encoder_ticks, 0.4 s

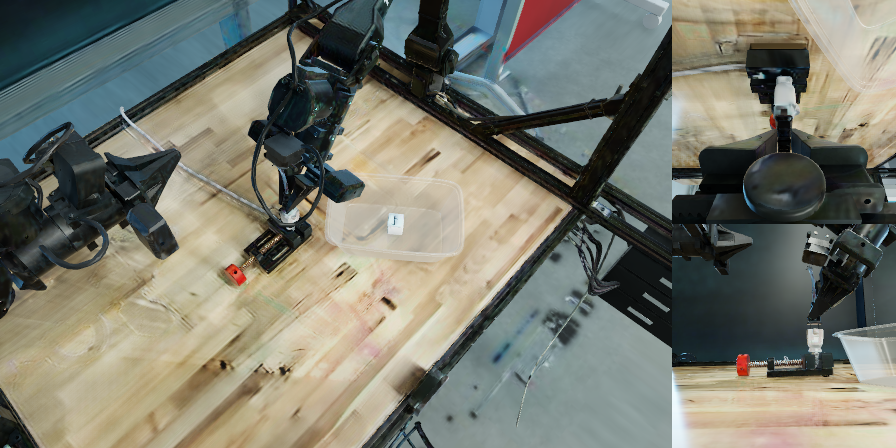R joints 9 96 62 -22 5 7, 417 55 103, 58 1 -82, -2 100 0, 12. Camera 693 430 747, -39 -38 -84, -70 71 -1
2156,3135,2758,1800,2103,2125,12

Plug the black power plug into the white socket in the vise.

2156,3144,2738,1827,2104,2127,0
